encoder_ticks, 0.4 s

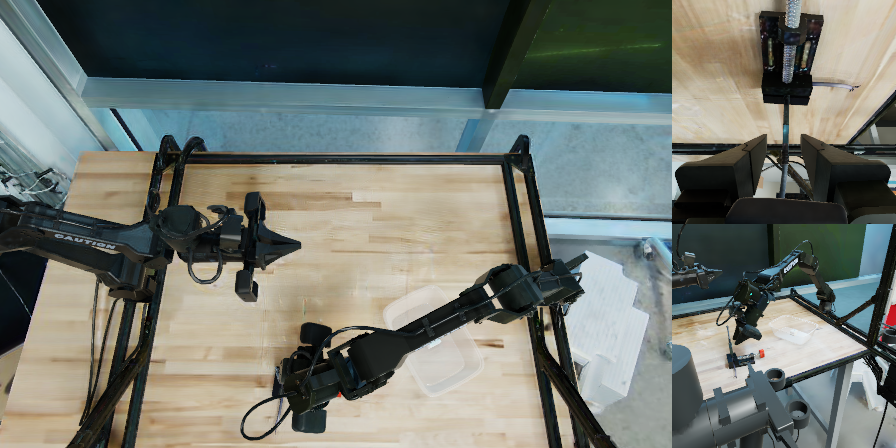R joints 24 136 116 -36 18 22, 558 192 105, 61 -6 -79, 7 100 -2, 31. Camera 472 304 1032, 0 -43 -90, -100 0 0
2322,3597,3366,1634,2248,2298,31

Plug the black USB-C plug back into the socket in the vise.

2345,3506,3281,1628,2260,2320,32
